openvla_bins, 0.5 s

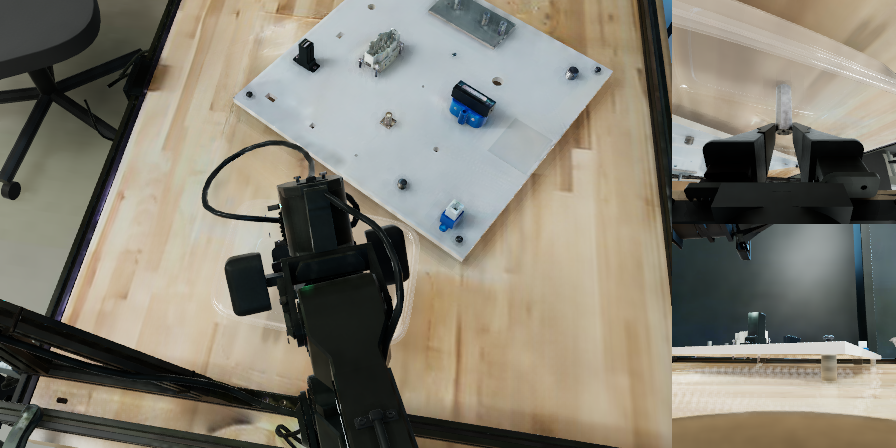R -29 39 724, -14 -14 98, -98 19 -11, 16. Camera 709, 1 -48 -88

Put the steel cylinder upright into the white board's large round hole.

129 117 107 126 130 127 0
